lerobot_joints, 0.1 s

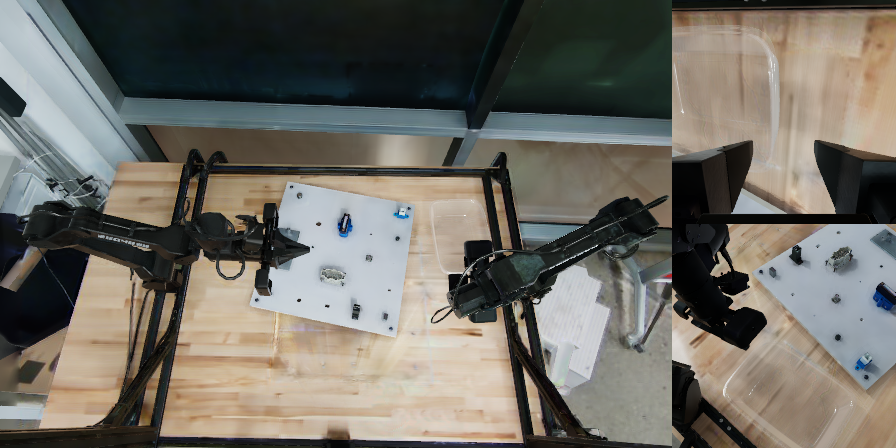R joints 24 67 41 -71 21 21, 147 -2 100, 3 -38 -93, -7 92 -38, 48. Camera 473 314 1055, 1 -43 -90, -100 -3 0
{"j1.pos": 23.7, "j2.pos": 67.2, "j3.pos": 40.9, "j4.pos": -71.0, "j5.pos": 21.0, "j6.pos": 20.9, "grip.pos": 60}

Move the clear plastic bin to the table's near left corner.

{"j1.pos": 24.2, "j2.pos": 65.2, "j3.pos": 38.3, "j4.pos": -70.9, "j5.pos": 21.7, "j6.pos": 21.1, "grip.pos": 60}
